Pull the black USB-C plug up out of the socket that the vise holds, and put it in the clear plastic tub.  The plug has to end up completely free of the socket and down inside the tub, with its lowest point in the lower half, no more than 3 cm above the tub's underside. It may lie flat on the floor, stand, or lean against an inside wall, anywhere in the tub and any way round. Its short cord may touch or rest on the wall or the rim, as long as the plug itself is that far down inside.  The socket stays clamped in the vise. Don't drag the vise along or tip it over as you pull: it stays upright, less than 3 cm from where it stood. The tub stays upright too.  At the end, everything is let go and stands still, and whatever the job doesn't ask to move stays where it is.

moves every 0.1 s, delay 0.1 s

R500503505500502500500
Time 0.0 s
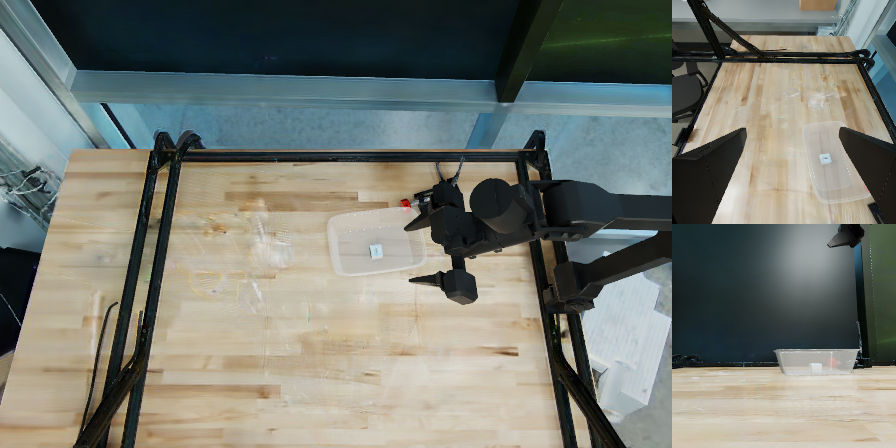C566 R528690316422562498498501600087

R501512520500509500500
R504524540500518499500
R510534558500526499500
R519543570500532500500
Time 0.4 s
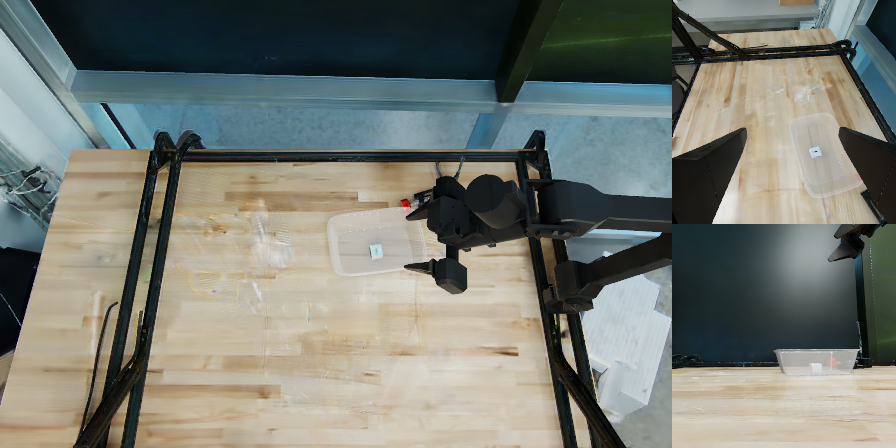C566 R530699330424563515520501598086

R531548575500536501500
R544551576500539501500
R554552570501539501500
R561550560502537501500
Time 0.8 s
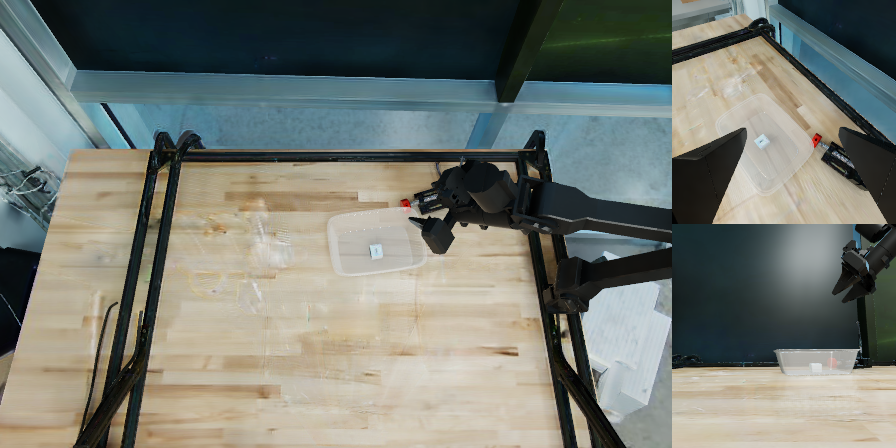C566 R549722362445562555571500570086

R562545547502534502500
R557536535502529502500
R546527523501522501500
R529516512501513501500
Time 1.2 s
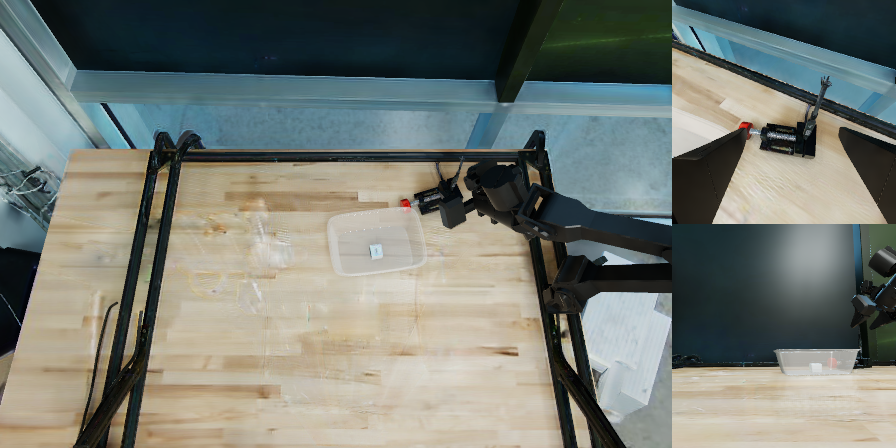C566 R570736375468560573591500540086

R511506504501505501500
hold
hold
hold
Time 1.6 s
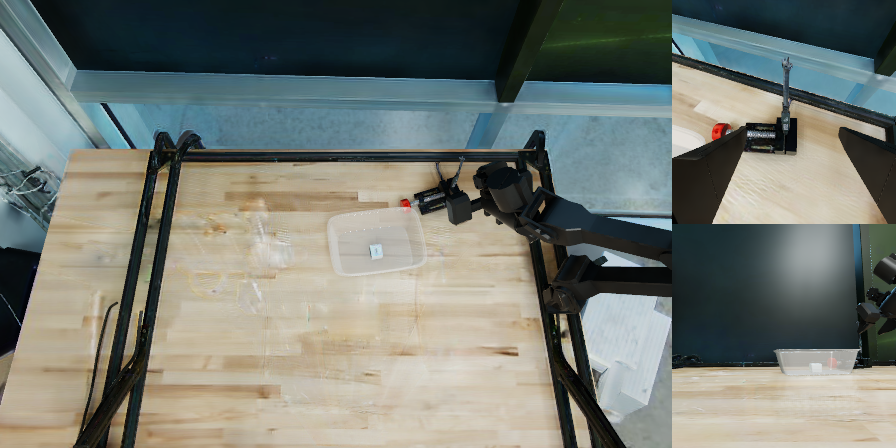C566 R571737376469560574593500538079

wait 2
R497502504500500500470
R495505507500500500470
R495507507500500500484
R497505504500500500505
R498504505500500500488
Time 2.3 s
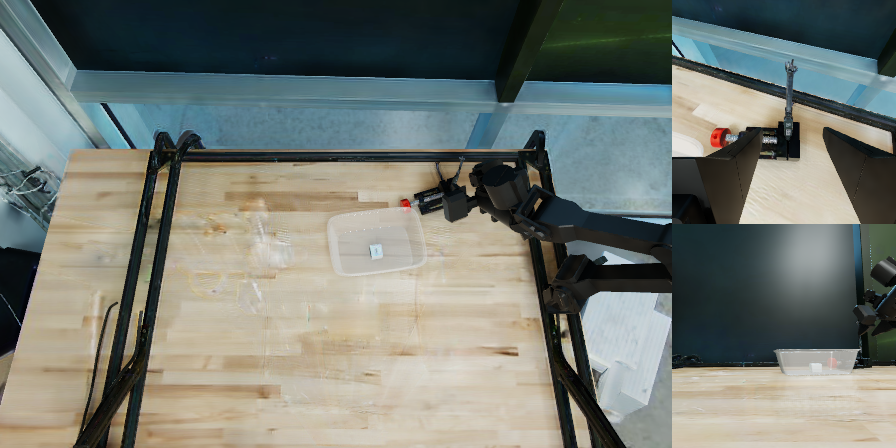C566 R570738378469559574593501538057

R497505505500500500487
R497506505
R497506504
R498505504
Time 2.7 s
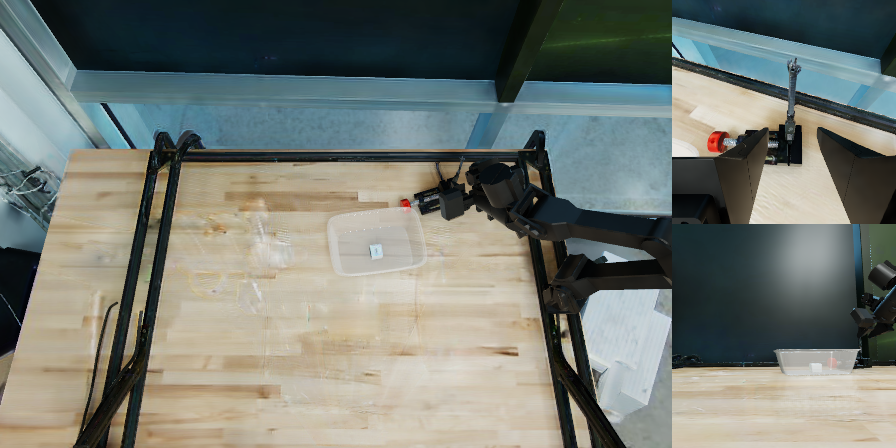C566 R569740380469559574593501537043

R498504504499500499489
R498503504499500499489
R498503503
R498504503
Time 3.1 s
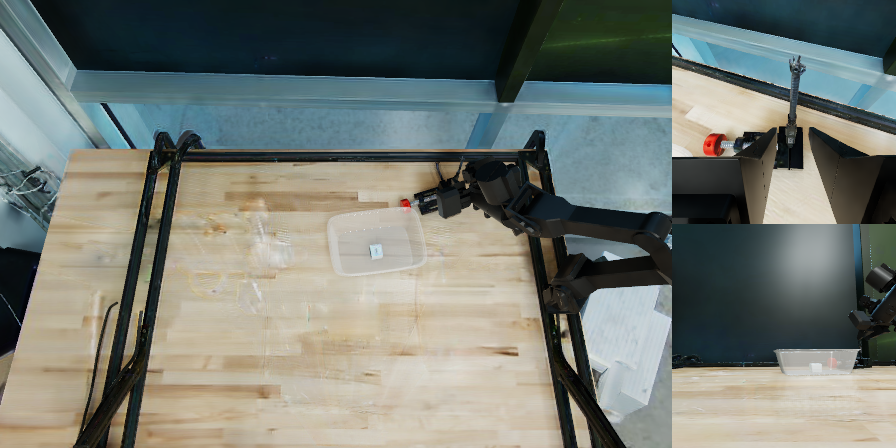C566 R568742382470560574593501537034

R498504503
R499503504
R499503503
R498502503
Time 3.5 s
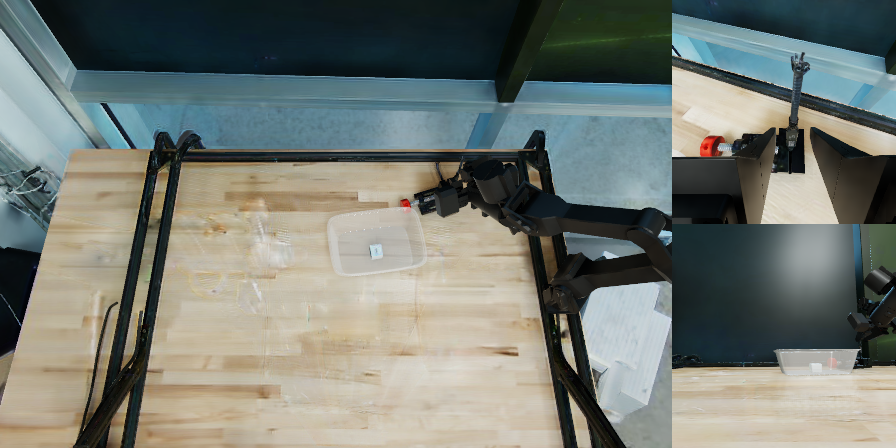C566 R567743383470560574593501537032

R498503503500500500495
R499503503500500500495
R499504503
R499503503
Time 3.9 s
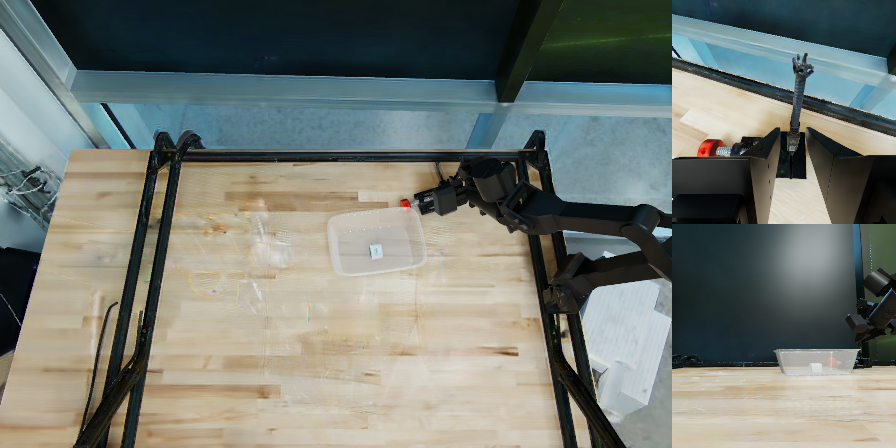C566 R566744384470560574593501537027

R499502502500500500473
R499501500500500500473
R500501500500500500488
R501501500500500500493
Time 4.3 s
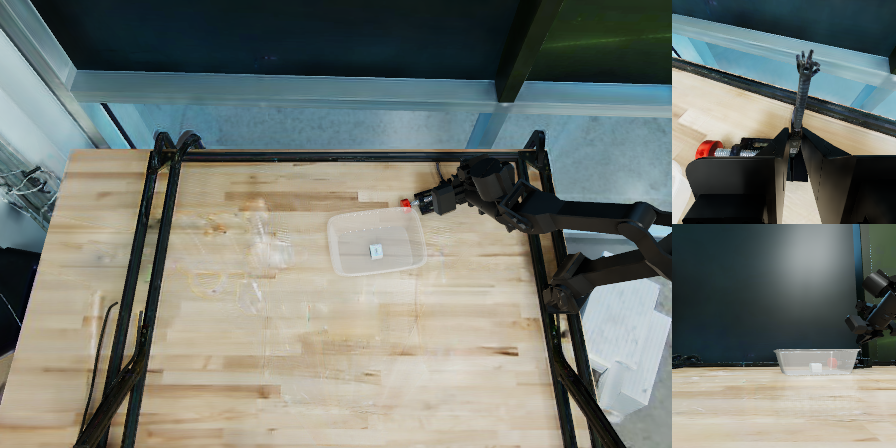C566 R566744385469560574593501537008

R500500500500500500493
R500501500500500499493
hold
hold
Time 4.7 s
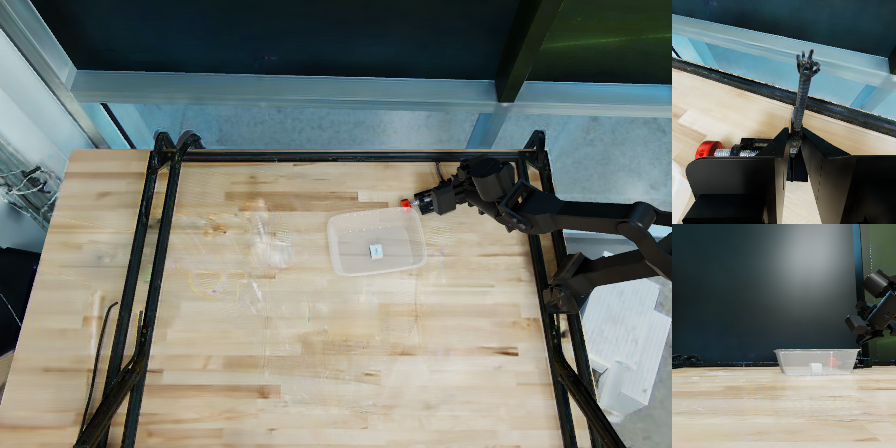C566 R566744385470560574593501537008

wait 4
R501495500
R501488500
R500490500
R499489500
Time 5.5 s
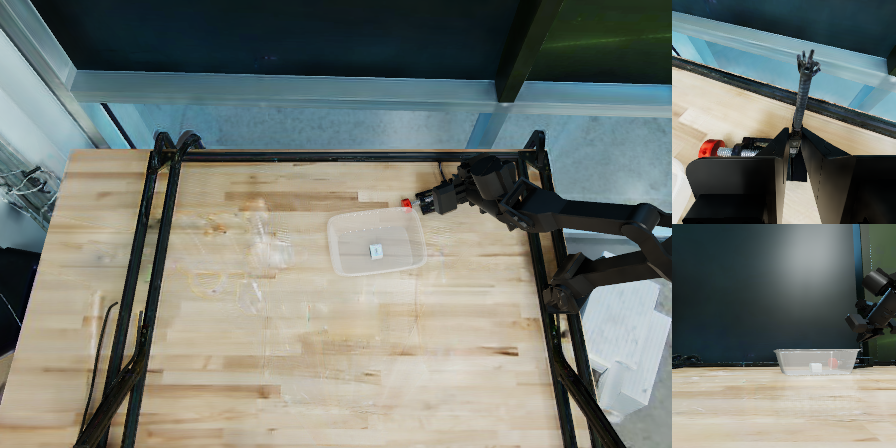C566 R566742384470561574593500538008

R499486501
R499488501
R500496500
hold
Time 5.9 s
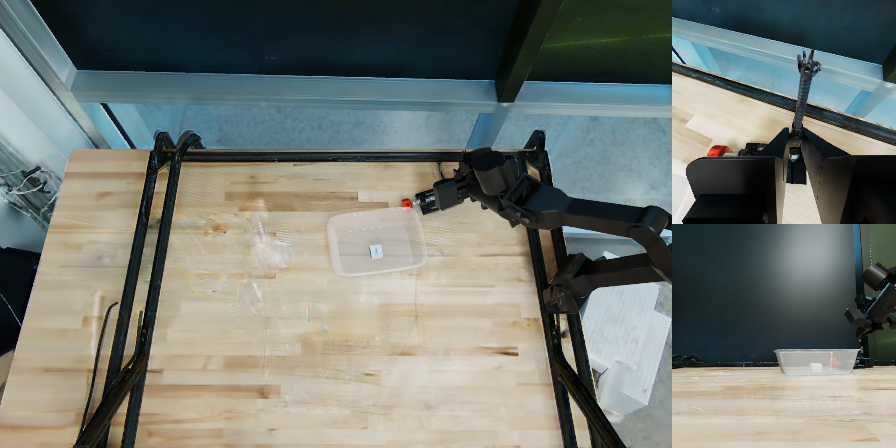C566 R566738385470560574593500537008

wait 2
R498500499499498499493
R492501498497495496493
R483502495496490492493
R475504491493484487493
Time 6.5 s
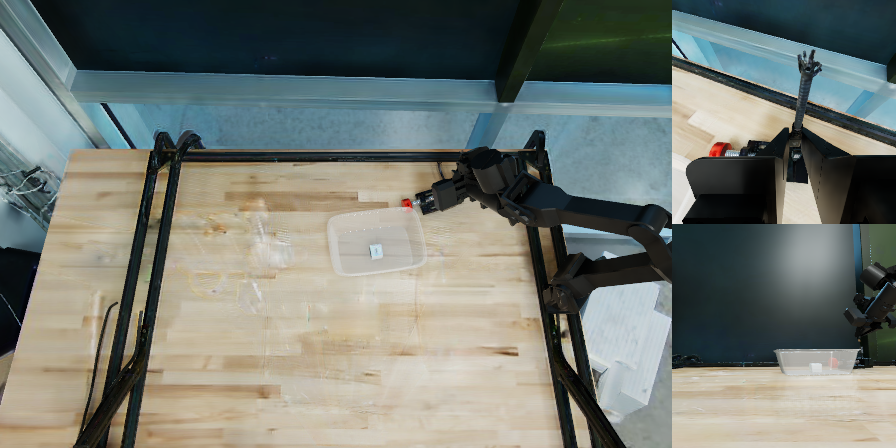C566 R563739384468564570590497544008

R470505487491479484493
R467506483490475482493
R466506478489473481493
R466506475488471481493
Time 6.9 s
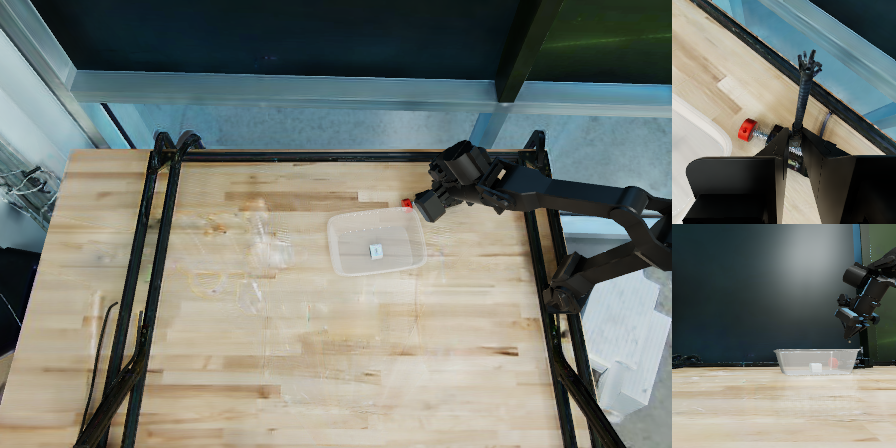C566 R550741377466580549568485571008

R468505472487470482493
R472505469487470483493
R476504468487472485493
R480502468488474487493
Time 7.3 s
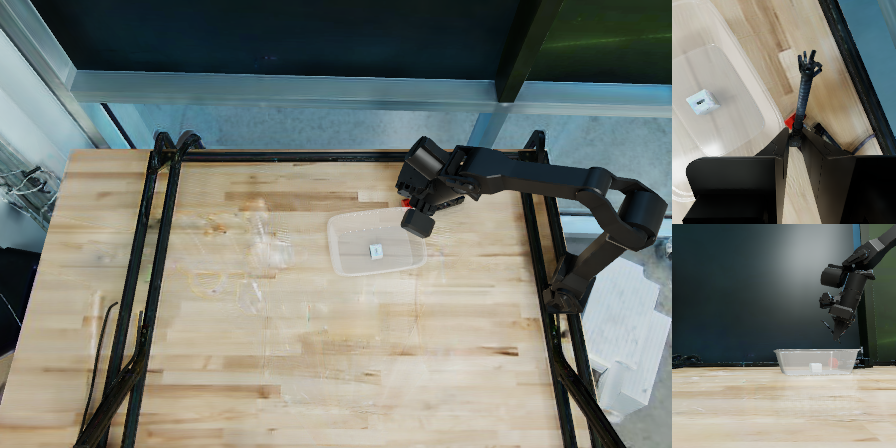C566 R539743365473594520531488594008

R484500471489477489493
R488499476490481491493
R491500481492486494493
R494500488495492497493
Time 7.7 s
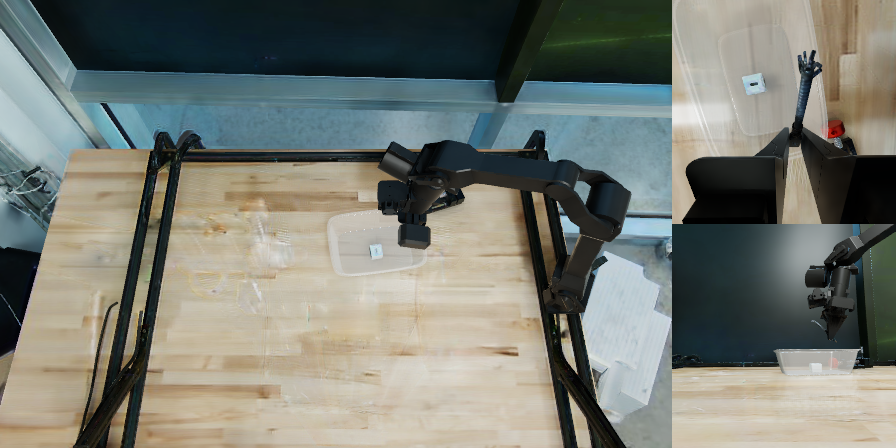C566 R534743355482598500503500600008

R497500495499497499493
hold
hold
hold
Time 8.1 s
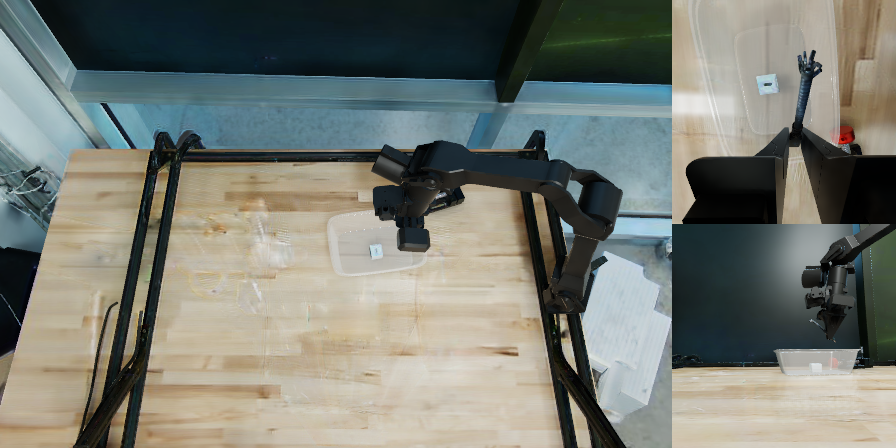C566 R533743354483599498500502600008

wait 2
R499512500500505499493
R496537498500515500493
R496556496500523500493
R499548495499520500493
R500522497500510500493
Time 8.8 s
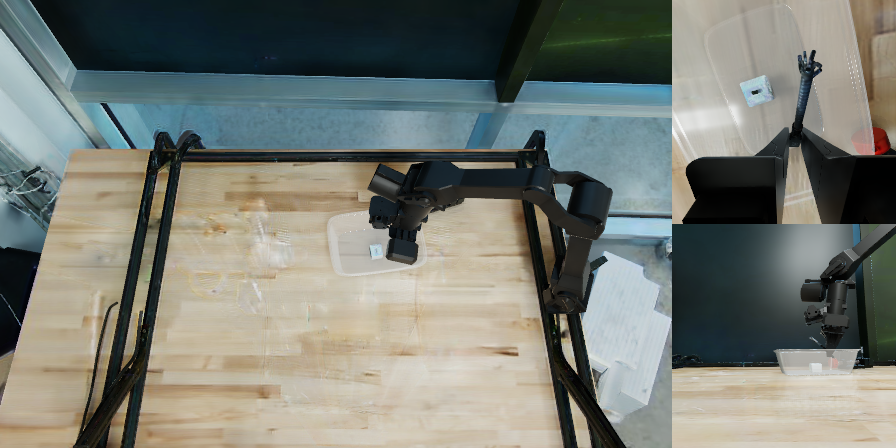C566 R532761352484599503526501597008

R499505500
hold
hold
hold
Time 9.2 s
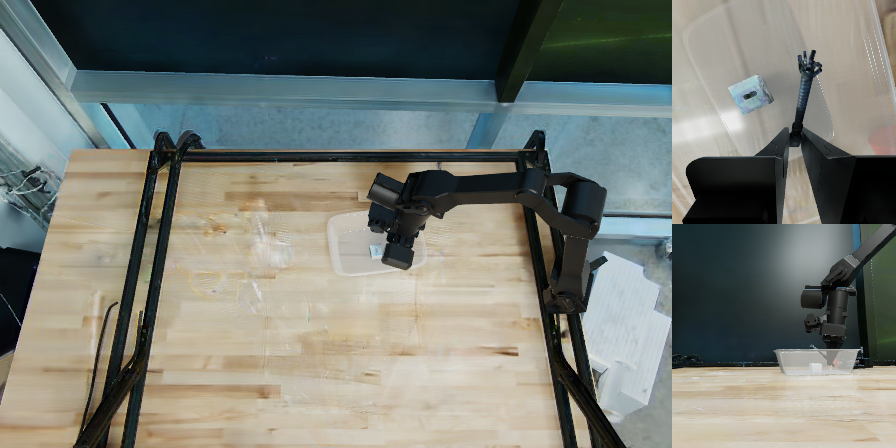C566 R532761352484599503526501596008

hold
hold
R501500500499499500515
R500499501500500500515
R500500500500500500514
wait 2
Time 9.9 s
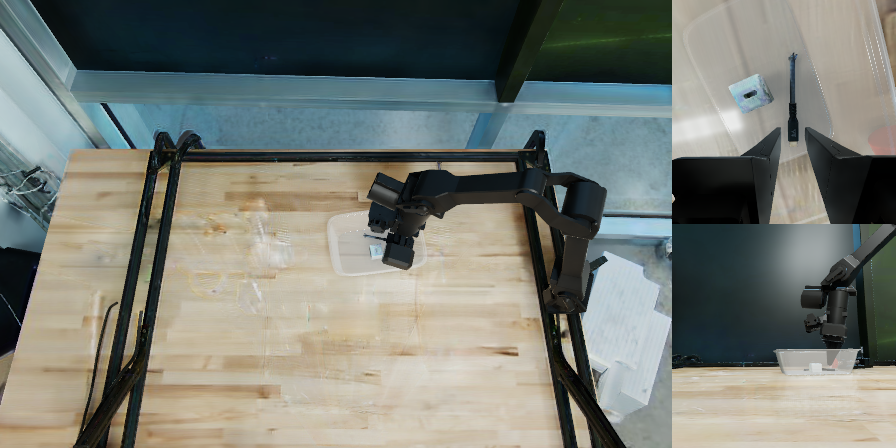C566 R532761352484599503526501597022

hold
hold
R500494500
R500488500
R500485500
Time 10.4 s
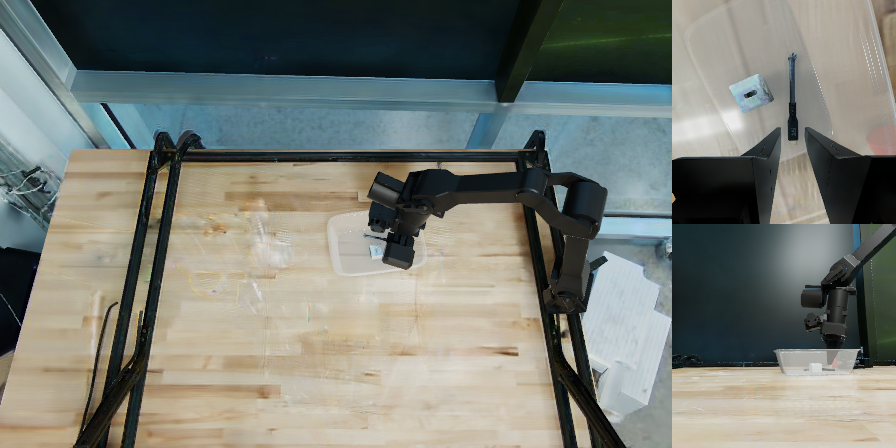C566 R532759352484599503526501597022

R500485500
R500485500
R500490500
R500490500
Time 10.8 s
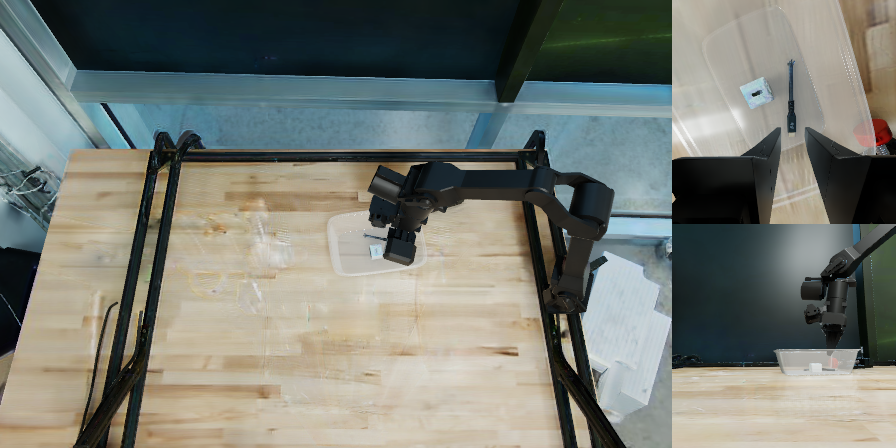C566 R532754352484599503526501597022

R500488500
R499484500
R499484500
R500485501
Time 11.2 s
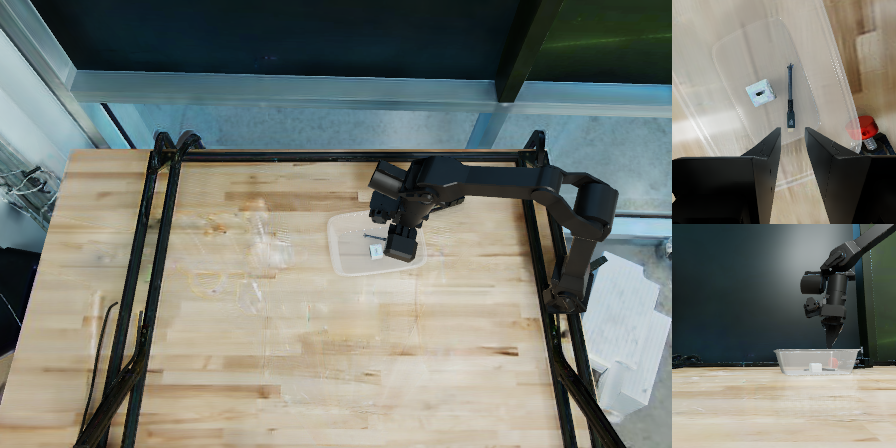C566 R532748352484599503526501597022

R500490501
R500496500
hold
hold
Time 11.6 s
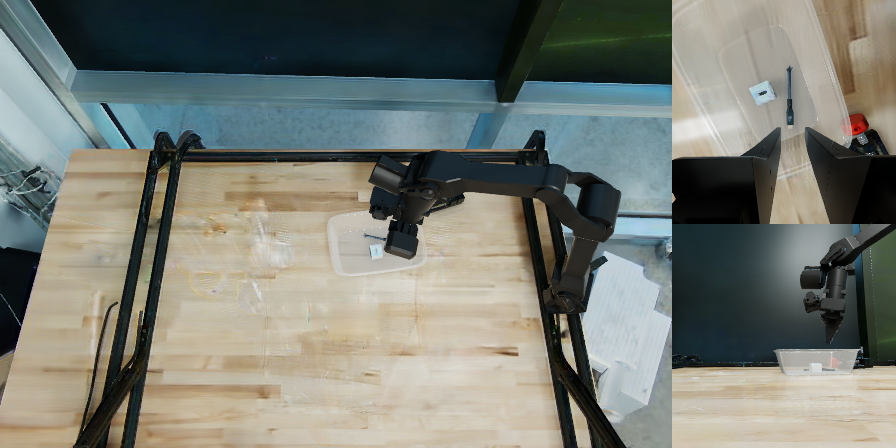C566 R532746353484599503526501597022

hold
hold
hold
hold
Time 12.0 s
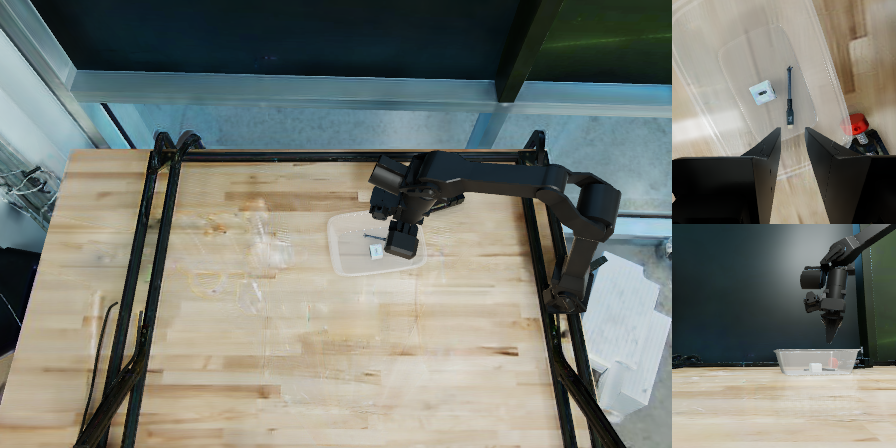C566 R532746353484599503526501597022

hold
hold
hold
hold
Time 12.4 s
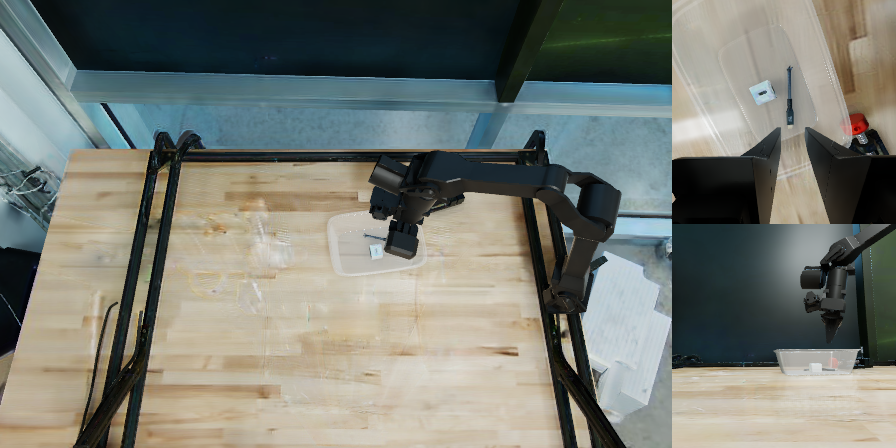C566 R532746353484599503526501597022

hold
hold
hold
hold
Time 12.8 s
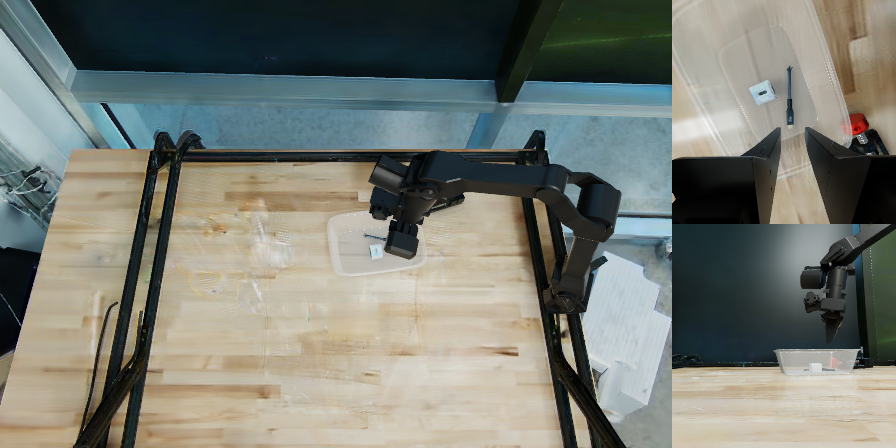C566 R532746353484599503526501597022

done
